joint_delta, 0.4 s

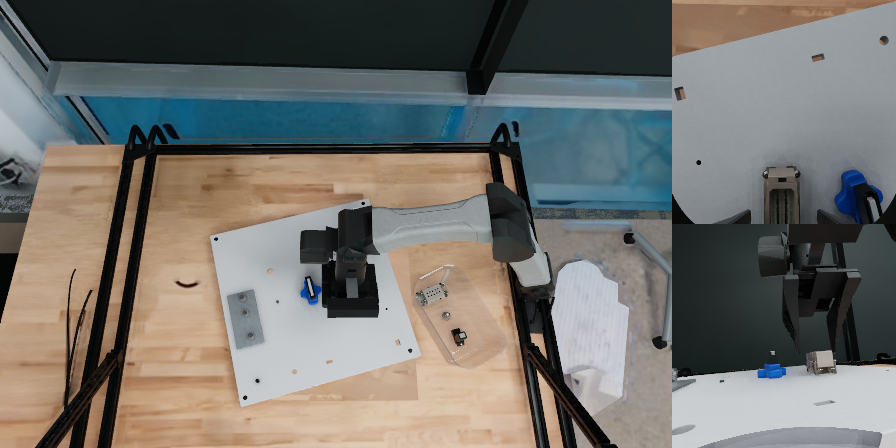R joints -1 121 103 -71 -20 -91, 411 11 73, 2 34 -94, 100 0 2, 57. Camera 452 307 1060, -2 -41 -91, -100 1 2

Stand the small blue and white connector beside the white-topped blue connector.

R374371422589520746487
